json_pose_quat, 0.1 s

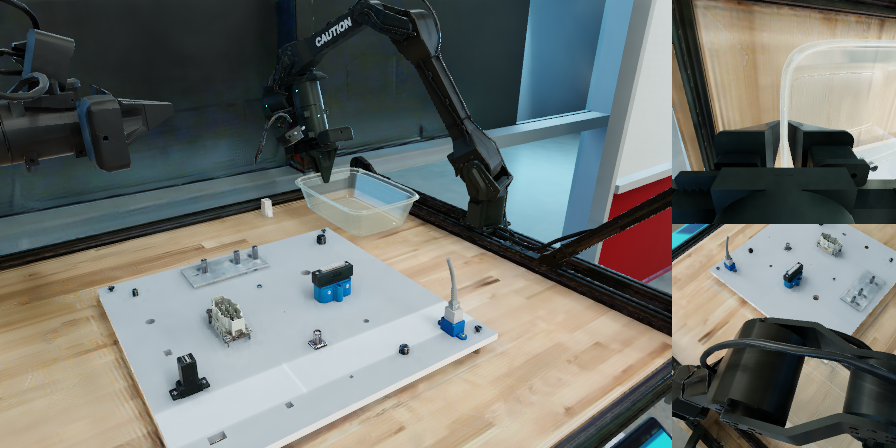R 152 -294 66, 0 35 -94, 0 94 35, 6. Camera 696 548 396, -52 -76 -40, -83 56 0
{"arm": {"position": [0.152, -0.294, 0.066], "rotation": [0.002, 0.001, -0.984, -0.180], "gripper": 0.006}}

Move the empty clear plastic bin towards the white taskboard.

{"arm": {"position": [0.150, -0.263, 0.069], "rotation": [0.001, 0.000, -0.983, -0.182], "gripper": 0.000}}
